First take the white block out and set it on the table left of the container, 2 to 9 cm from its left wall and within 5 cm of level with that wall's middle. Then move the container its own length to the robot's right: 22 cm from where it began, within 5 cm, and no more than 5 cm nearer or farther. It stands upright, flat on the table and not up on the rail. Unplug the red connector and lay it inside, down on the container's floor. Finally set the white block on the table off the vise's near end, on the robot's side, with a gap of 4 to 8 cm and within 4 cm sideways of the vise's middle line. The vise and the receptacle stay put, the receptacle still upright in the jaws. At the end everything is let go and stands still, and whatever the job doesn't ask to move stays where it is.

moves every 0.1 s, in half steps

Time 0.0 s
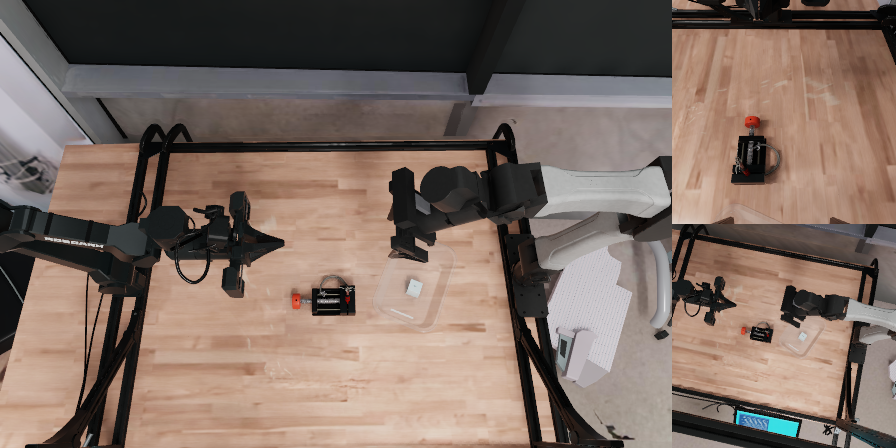C566 R525703333426567503503499600074

R507514497499504496477
R514528493499508494477
R534568485498518483487
R556606478496528472508
R573640475494538462500
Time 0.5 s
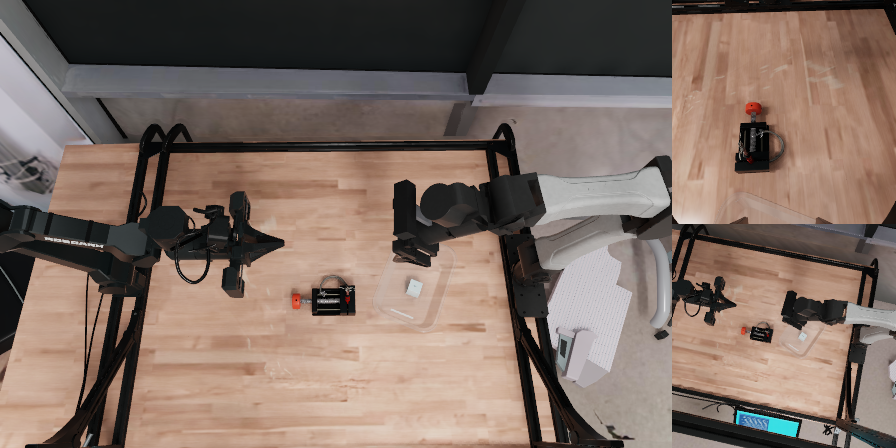C566 R529712330431572506509501600050

R581652477493546459500
R582652479493550459500
R584650482490552461500
R573632485491548467500
R564616488490542471500
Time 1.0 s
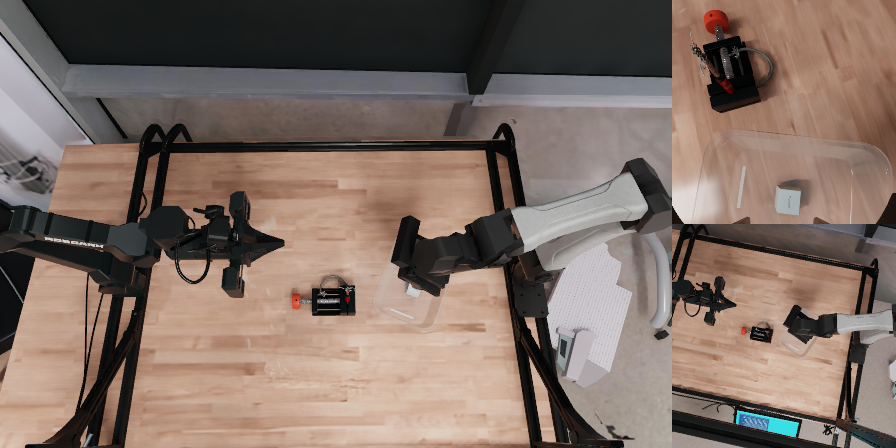C566 R544738324453587515532501595049

R543582489494532480500
R526558492494526489500
R513536497497516493500
R510524502501512496500
R509520504501506496500
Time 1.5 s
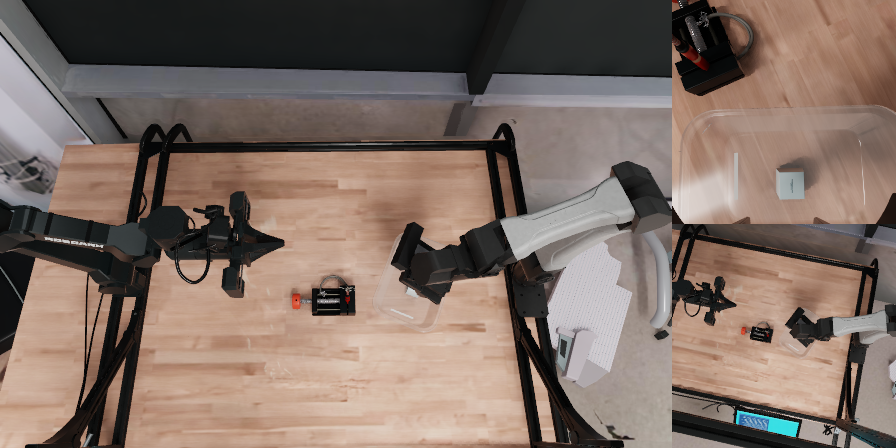C566 R548745323460590516543503590049

R511520505503504495500
R511520505503504495500
R513520505503504495500
R513518505503502495500
R509510504
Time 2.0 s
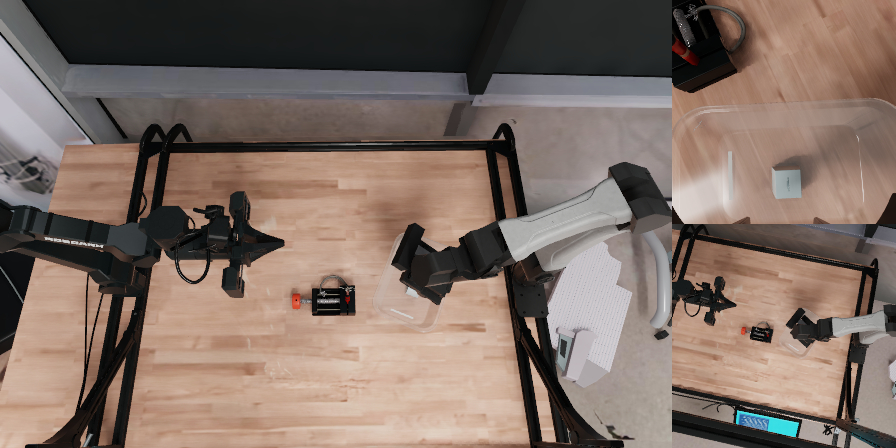C566 R549747323461591518544502590049

R502504500
hold
hold
hold
hold
R495514503
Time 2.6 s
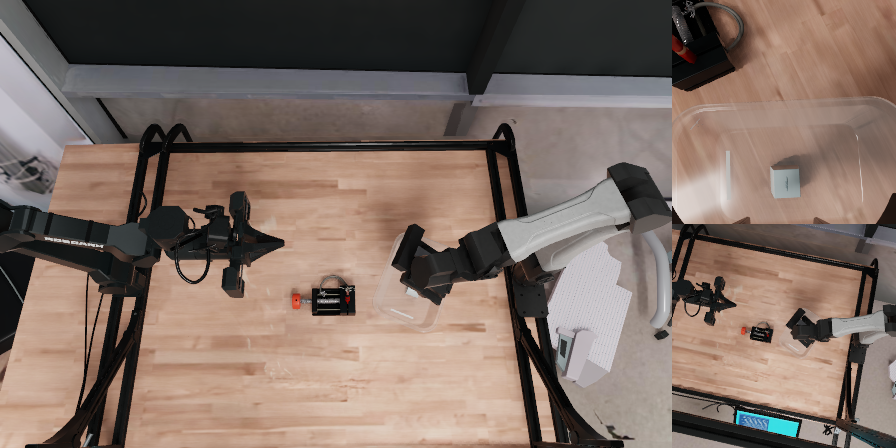C566 R549748323462591518544501590049

R493528505500496500500
R488552510500494498500
R483566511500490498500
R477562511500488502500
R472550506497488503500
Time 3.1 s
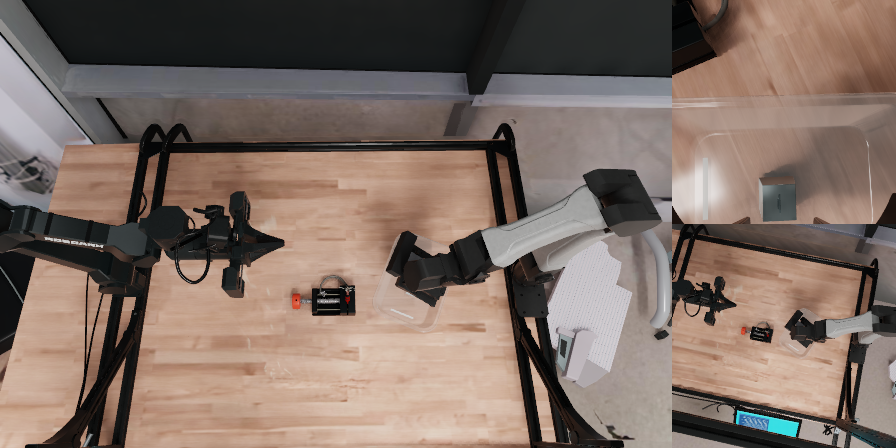C566 R549758325465592519543497590049

R471528502496488507500
R472516498496490507500
R480506498496492507500
R488504497495494503500
R494502499496496501500
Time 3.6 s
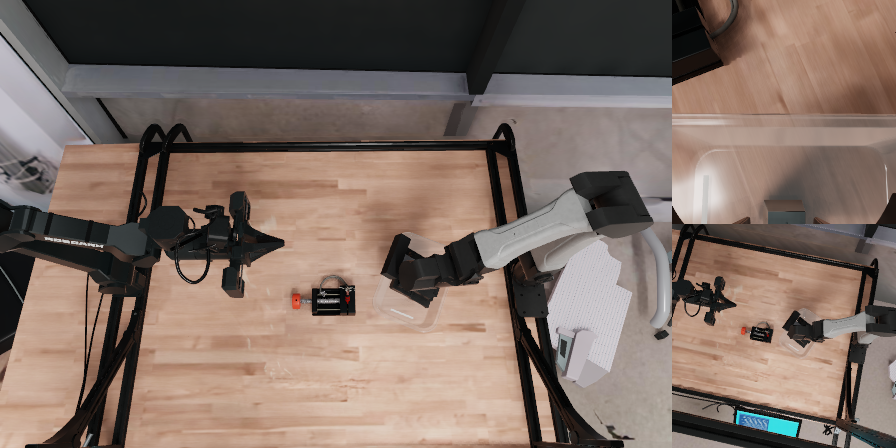C566 R545762325461590518540499592049

hold
hold
hold
hold
hold
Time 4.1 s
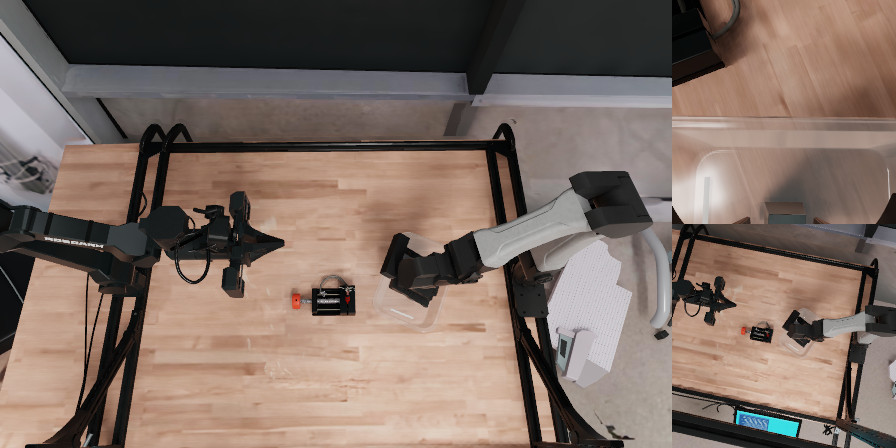C566 R545763325461591516539500592049

hold
hold
hold
R502500500500500500460
R502500500500500500460
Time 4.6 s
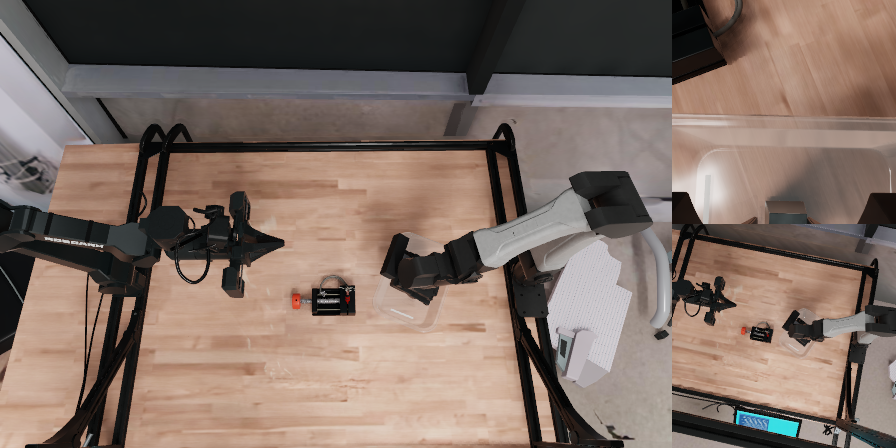C566 R545763325461591515538501592032

R502500500500500500464
R500500502502500500475
R500500502502500500475
R500500502500500500475
R500482502
R500464500
R500416500
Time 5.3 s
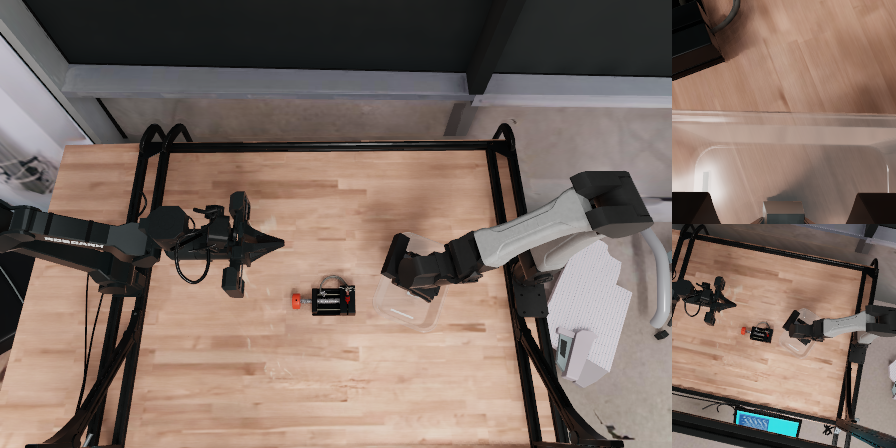C566 R546763325462591515538500592027

R496370499502502502490
R472360459
R466378423
R467436382502502492490
R470480366503506488490
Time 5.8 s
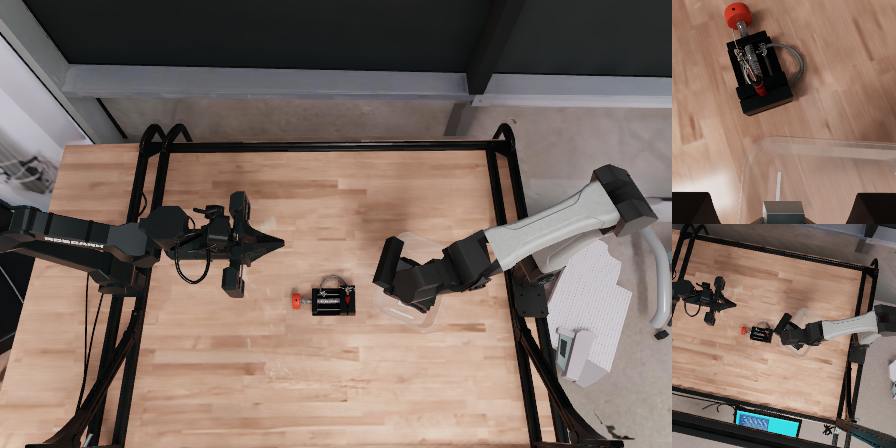C566 R537740314456589513534504594027

R465508369503512488490
R458510374504516493490
R461534407502516500490
R469560436501514504490
R487580475502512502490
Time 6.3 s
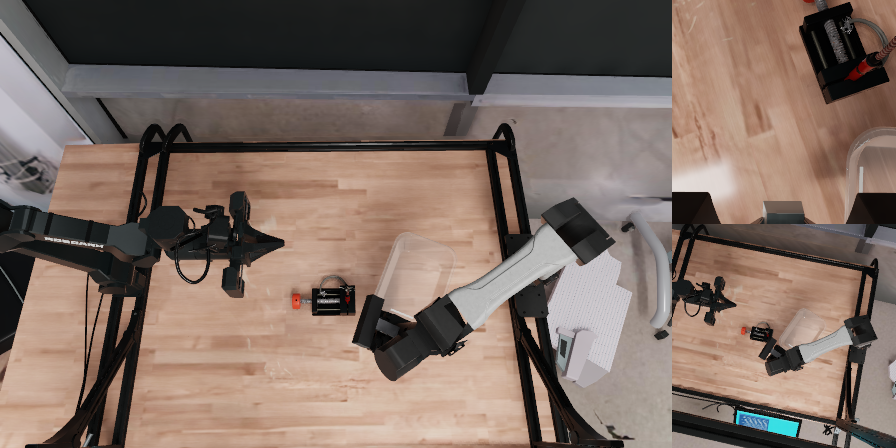C566 R530747290462591514534500594026

R490588492501510504490
R489576495501508506490
R484558490498506510490
R476536487495506511490
R476520487495504511490
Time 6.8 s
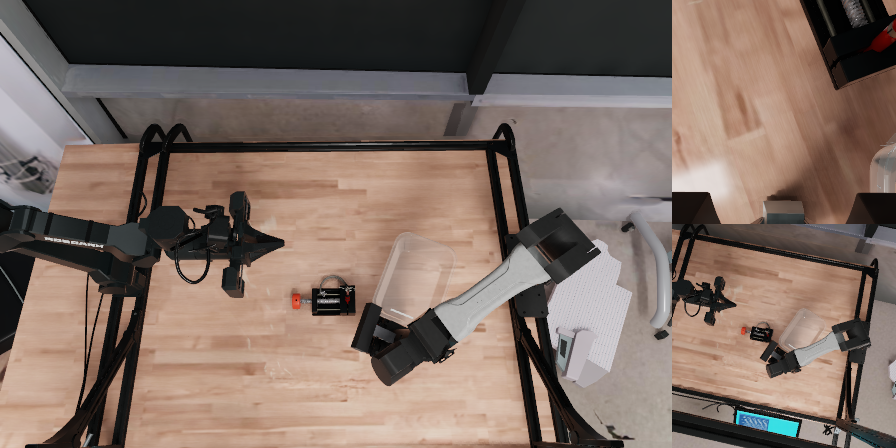C566 R531762290464592516537498593026

R482510490498504510490
R488504491499504506490
R491504494
R495504497
R495502497
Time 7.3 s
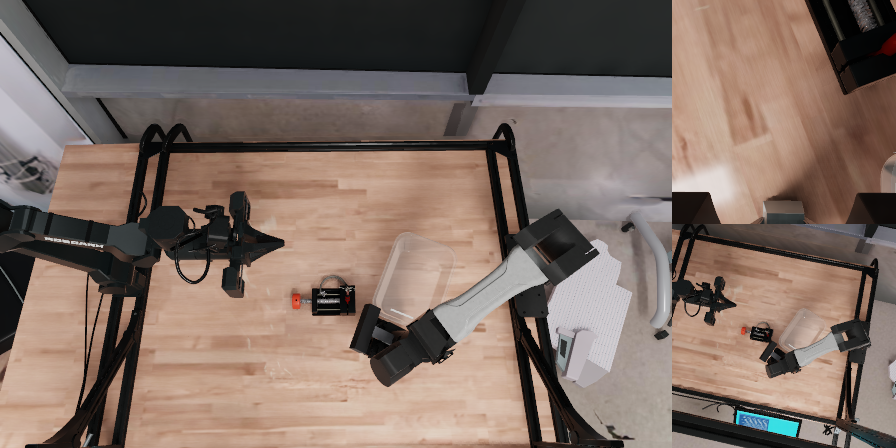C566 R530763289462591515537500593026

R495502497
R495502497
R494500499
R496500499
hold
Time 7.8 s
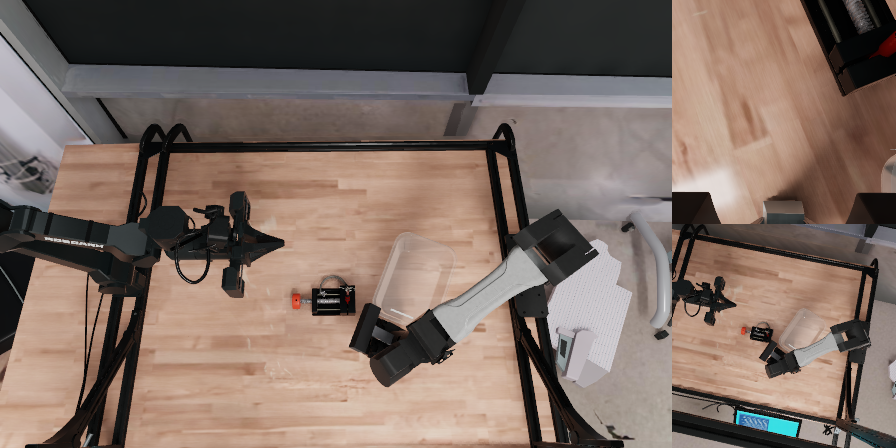C566 R529763289462591516539500592026

hold
hold
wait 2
R500500500500500500519
R500500500500500500519
R500500500500500500519
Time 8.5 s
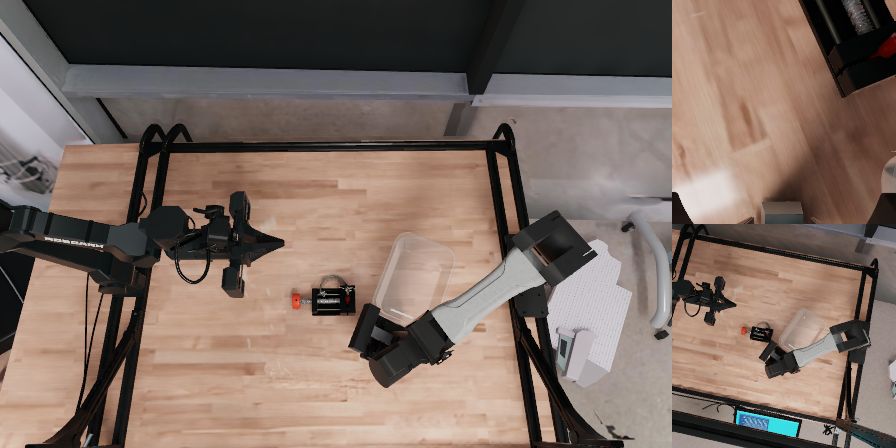C566 R529764289462591517540499592043

hold
R498492498
R498492498
R498492498
R498492498
R500474498
R500458498
R508412508505498503500
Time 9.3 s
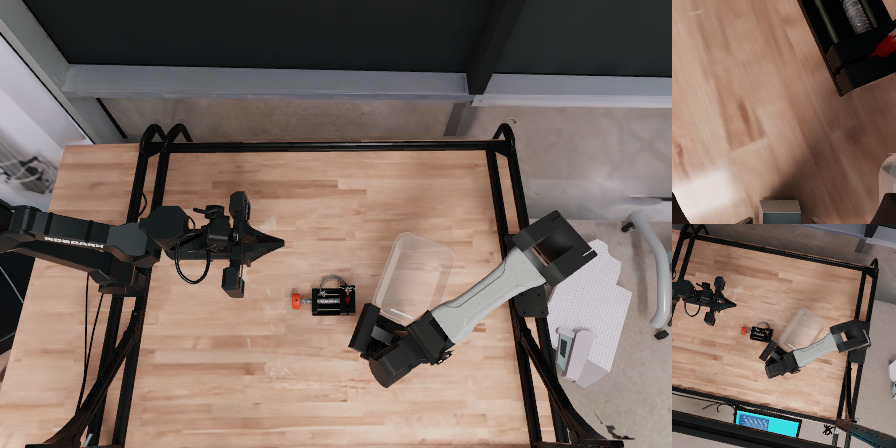C566 R529762289462591518540499592045

R515372518513498507500
R533380546534498514500
R553410573553496518500
R560462581557498511500
R556498582554500504500
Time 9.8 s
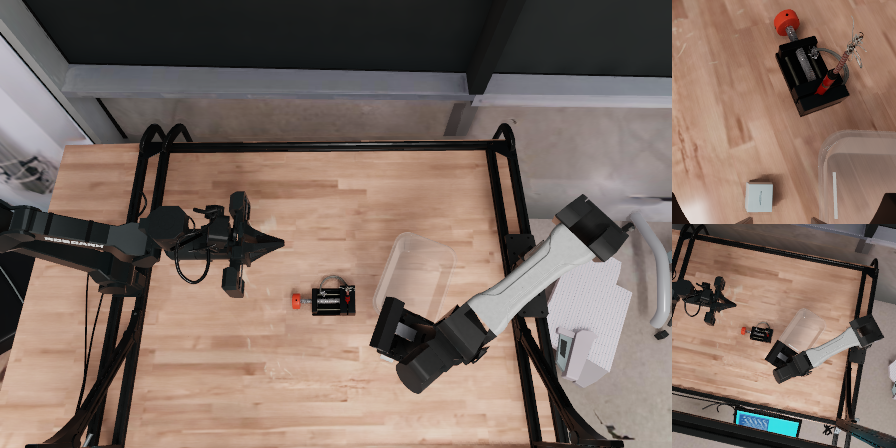C566 R533743294451581531537488592045

R535508563537502498500
R520502541523502499500
R509496525512502501500
R509498516508500500500
R510498512506500499500
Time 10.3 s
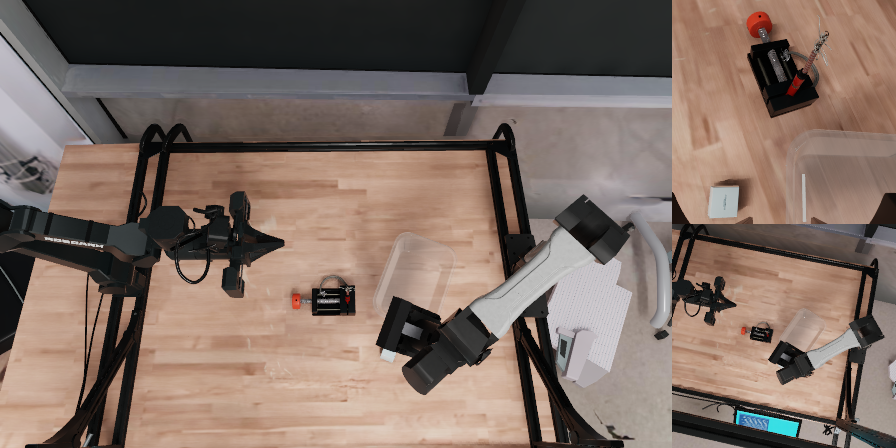C566 R535744299451577540538478590045

R512500513
R510500510
R509500506
R504500501
hold
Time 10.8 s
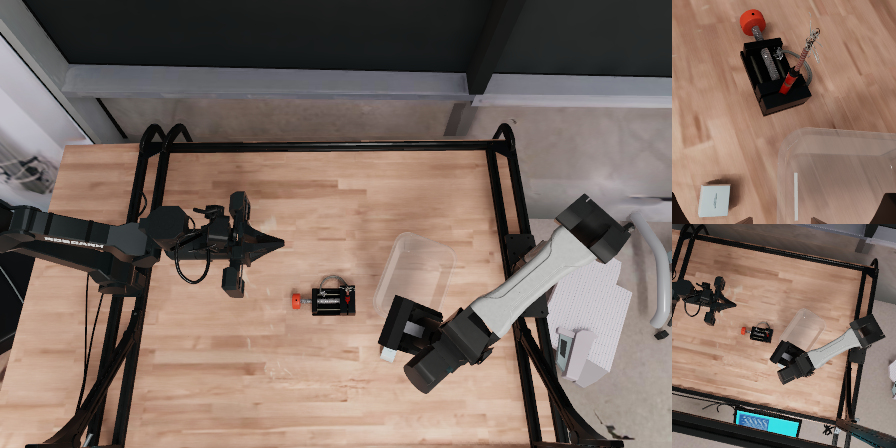C566 R536744301451576542538475589045

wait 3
R497516505
R494532509
R490552516
R482560515
R477552511
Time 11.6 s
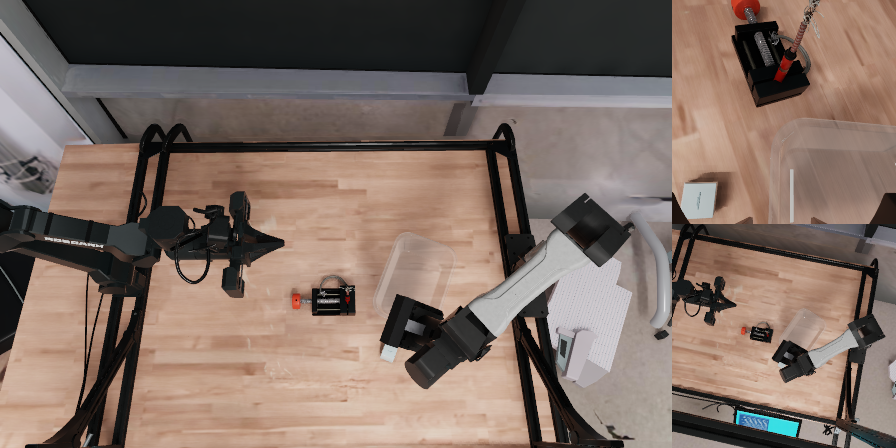C566 R538751304452576543538474589045

R474542505
R476530497
R481522494
R486518497
R490518500
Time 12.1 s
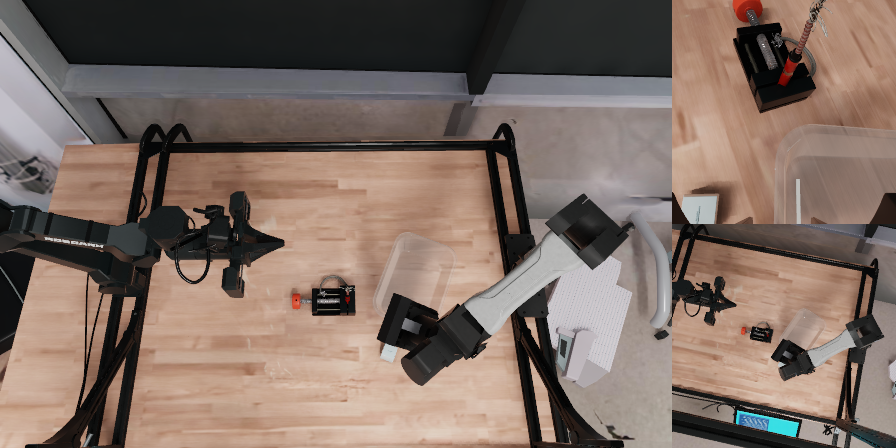C566 R536753304450576541538477589045

R492518500
R494518501
R496514501
R496508499
R497502497
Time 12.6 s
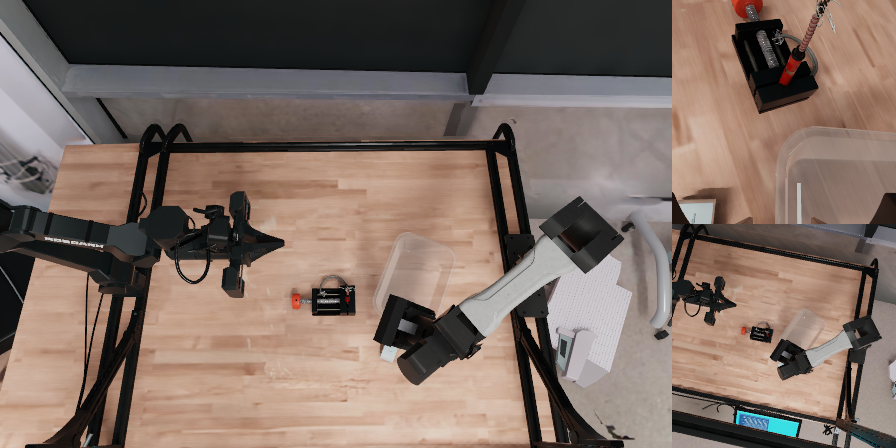C566 R535755304451576542538475589045

R499500496
hold
hold
hold
R500500498500500500460
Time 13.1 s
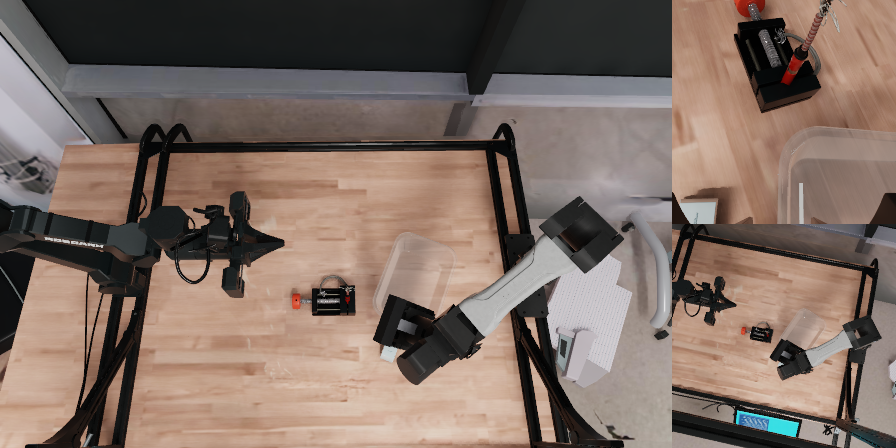C566 R535755304451577541537476589039

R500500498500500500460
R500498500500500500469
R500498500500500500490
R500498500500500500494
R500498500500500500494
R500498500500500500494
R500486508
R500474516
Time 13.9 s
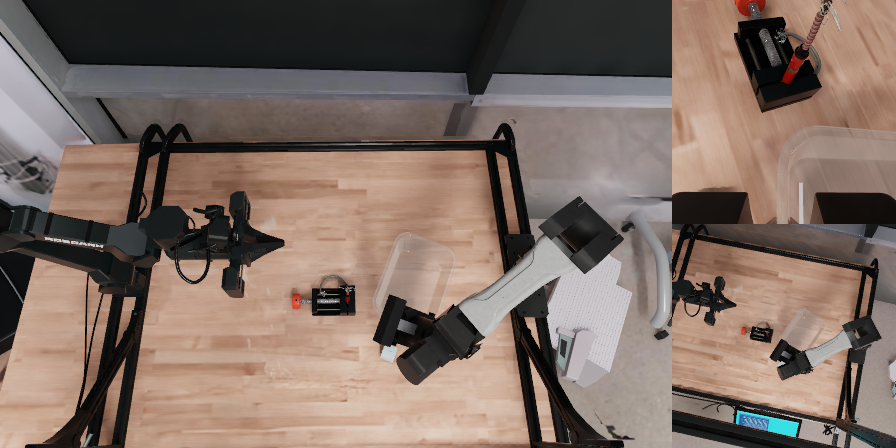C566 R535755304451577541537475589007

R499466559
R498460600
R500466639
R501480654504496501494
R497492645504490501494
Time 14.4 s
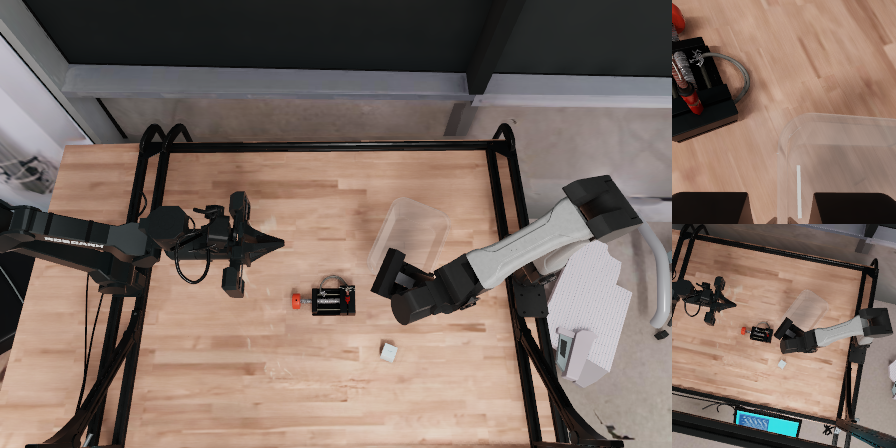C566 R536750327454577544543476587006

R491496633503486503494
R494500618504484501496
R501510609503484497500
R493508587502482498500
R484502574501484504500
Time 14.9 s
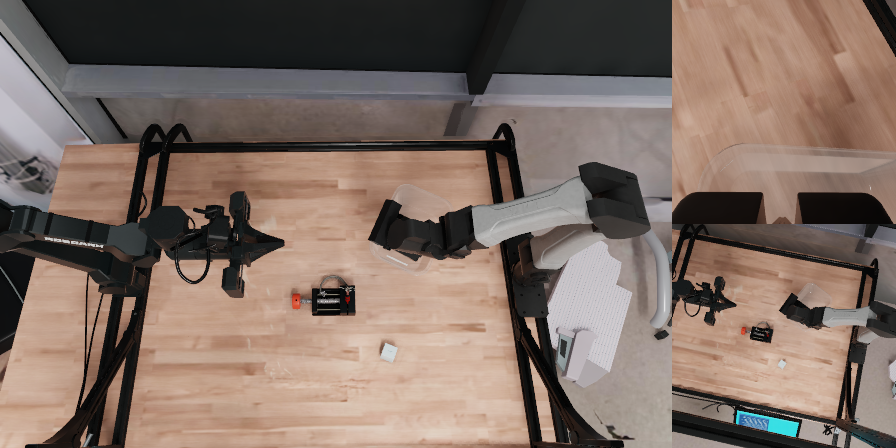C566 R536752352456578544542475587000

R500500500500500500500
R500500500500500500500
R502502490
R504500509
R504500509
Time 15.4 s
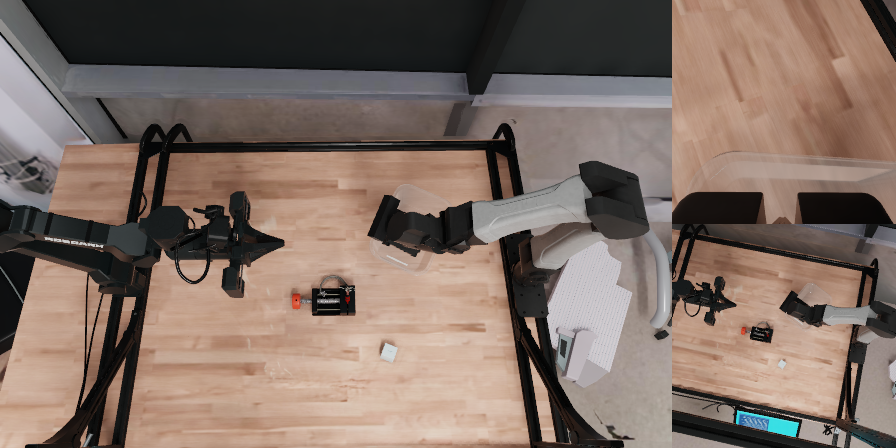C566 R536752353455578543541475588000

R503500505
R501498504
R501500504
R503488497500502500540
R503474486500502500540
R500454455502502500534
R498434428501504504512
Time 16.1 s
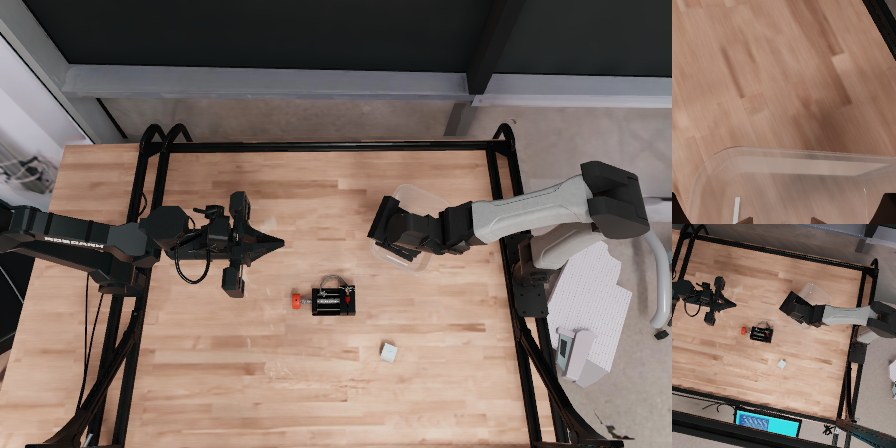C566 R536750350456579543540474588043

R496442409502508509500
R501462412502514509500
R513486443503518505500
R516498467502518500500
R513500488502516498500
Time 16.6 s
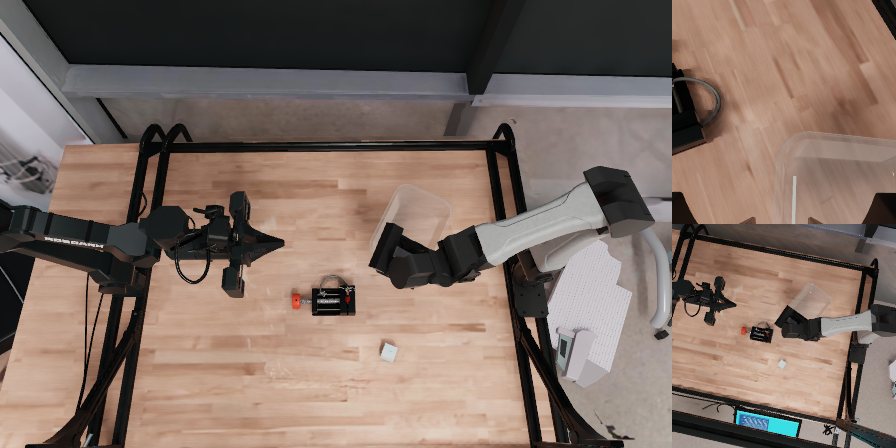C566 R535744335454578543542476588040

R506496499504512501500
R502494502503508503500
R500494502503504503500
R500494500
R500494500
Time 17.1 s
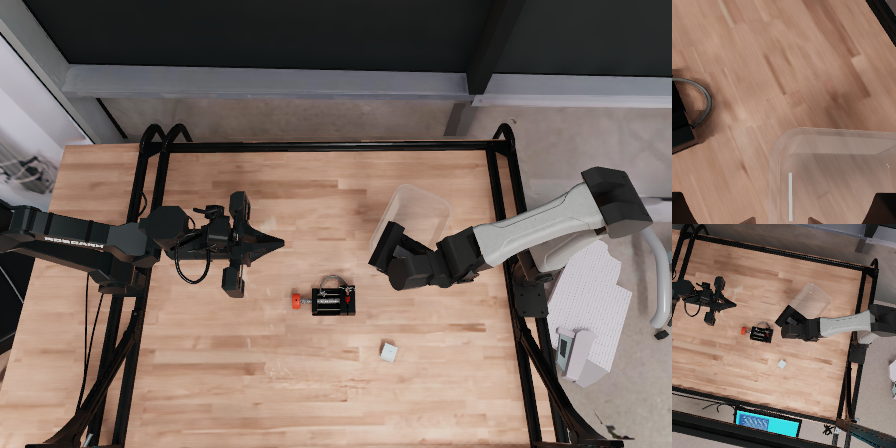C566 R535744335456577546546475586040

R500494500
R498494500
R498496500
R498496500
hold
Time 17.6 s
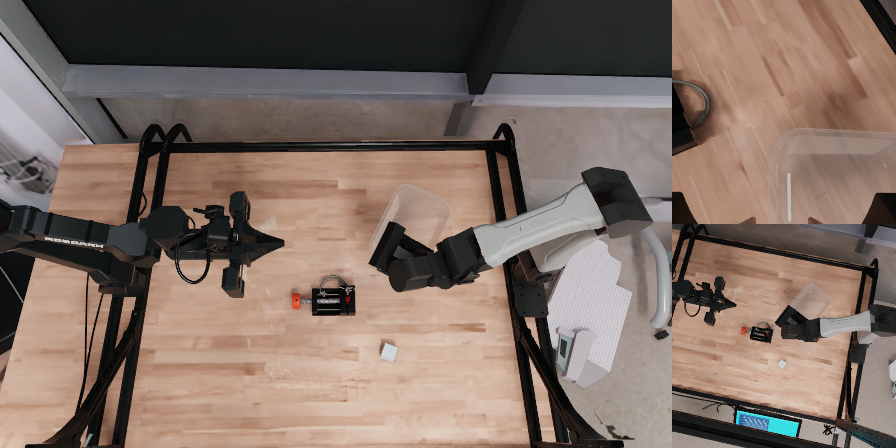C566 R535744335456576547546475585040

hold
R496516499
R492530500
R488554510
R490572518
R496570520
R494554517
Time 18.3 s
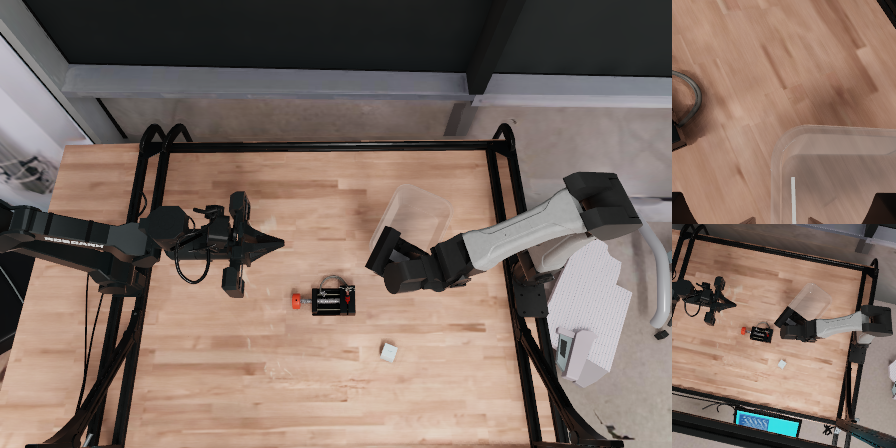C566 R535752337457577548547473584040

R488528508497496503500
R489516502497494505500
R496514501496496501500
R503516503
R505516503
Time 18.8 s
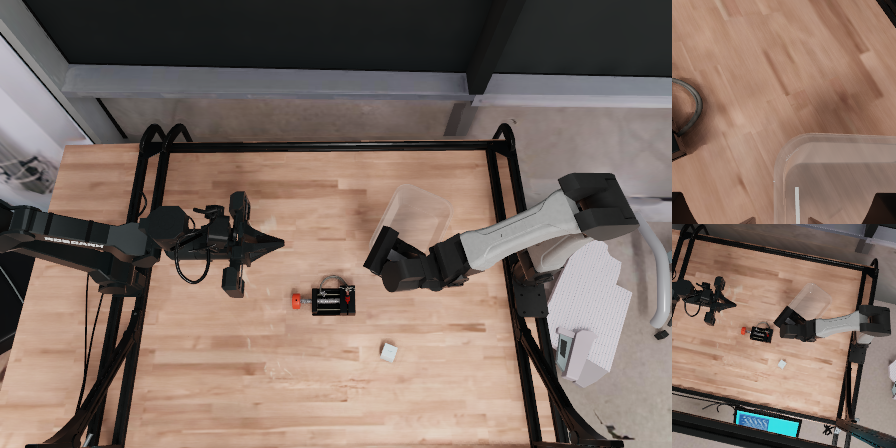C566 R533753337455575547547475585040

R506516501
R506514501
R504510499
R502506498
R500502500
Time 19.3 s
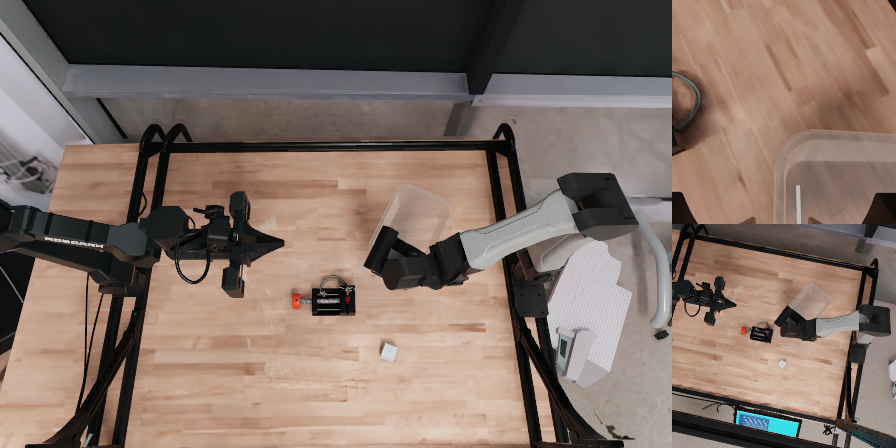C566 R533755337455577546546476586040

hold
hold
hold
R502500500502500500460
R502500500502500500460
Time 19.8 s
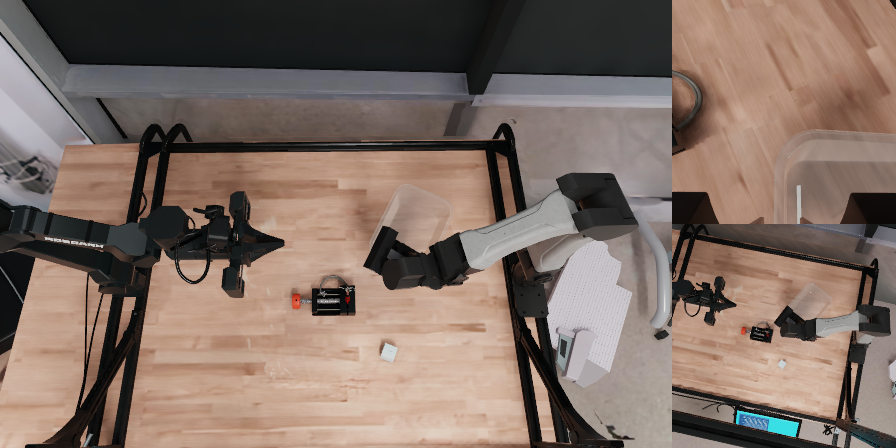C566 R533755337455577545545476586028

R502500500502500500473
R500498500502500500493
R498498500502500500494
R498498500502500500494
R499486514
R498476526
R499472561
